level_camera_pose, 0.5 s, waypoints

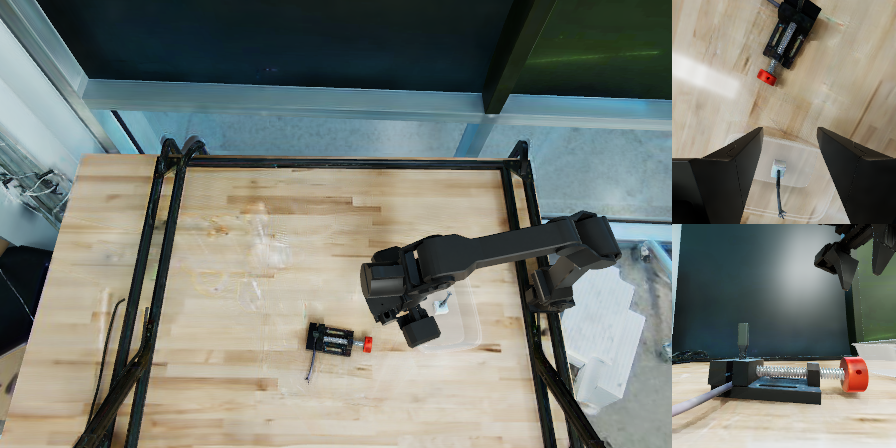R 122 902 240, -16 99 -4, -36 -3 93, 48. Camera 1056, 0 91 42, 100 -1 0
R531726310484599496464497593048

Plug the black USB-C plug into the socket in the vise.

R554724317470595495479499598048
